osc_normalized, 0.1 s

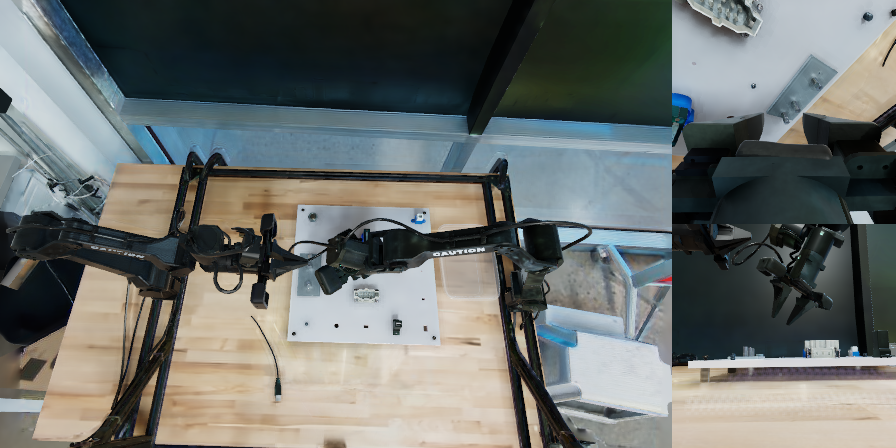R 466 -47 119, 46 -17 -87, 77 56 29, 38. Camera 476 244 1018, 0 -42 -91, -100 -2 1

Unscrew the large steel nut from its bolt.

[0.010, -0.079, -0.013, -0.034, 0.006, -0.015, 0.04]
